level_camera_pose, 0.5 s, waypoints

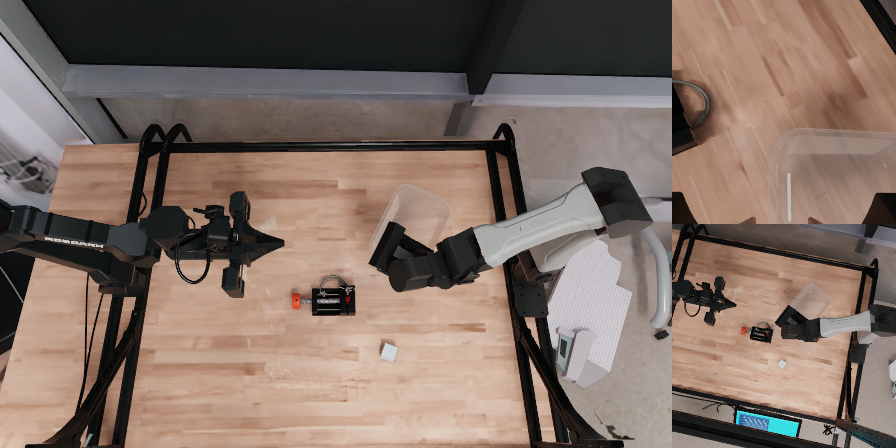R 150 972 326, -45 76 47, 45 -26 86, 40. Camera 1068, 0 92 40, 100 0 0
R538743332455576547545474586040

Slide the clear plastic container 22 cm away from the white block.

R536755334455576546544474586040
